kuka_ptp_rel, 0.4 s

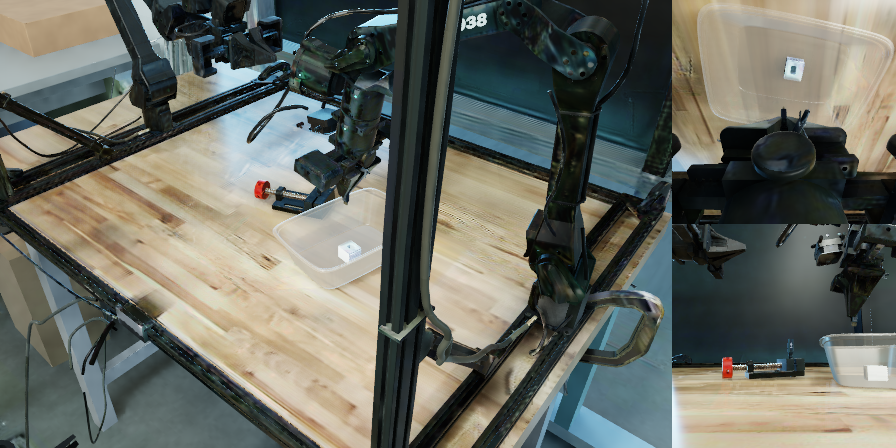R joints 11 96 74 -58 3 13, 335 57 116, 20 -1 -98, 3 100 0, 6. Camera -154 655 601, 53 -62 -58, -76 -65 0

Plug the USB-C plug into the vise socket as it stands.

PTP_REL {A1 -5.94, A2 9.54, A3 13.19, A4 -3.75, A5 -2.97, A6 -14.60}
GRIP(0.0)
